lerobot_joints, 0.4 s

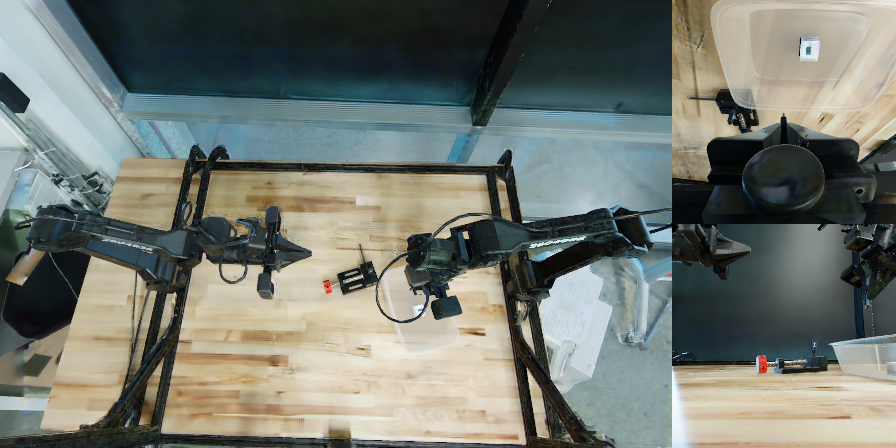R joints 5 76 61 -53 -3 -11, 295 35 150, 36 10 -93, -28 96 -1, 6. Camera 465 287 1027, 2 -42 -91, -100 -3 -1
{"j1.pos": 4.9, "j2.pos": 76.2, "j3.pos": 61.3, "j4.pos": -53.3, "j5.pos": -3.3, "j6.pos": -10.9, "grip.pos": 8}

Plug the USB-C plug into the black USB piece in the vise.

{"j1.pos": -3.3, "j2.pos": 89.5, "j3.pos": 72.7, "j4.pos": -53.9, "j5.pos": -6.1, "j6.pos": -20.4, "grip.pos": 0}
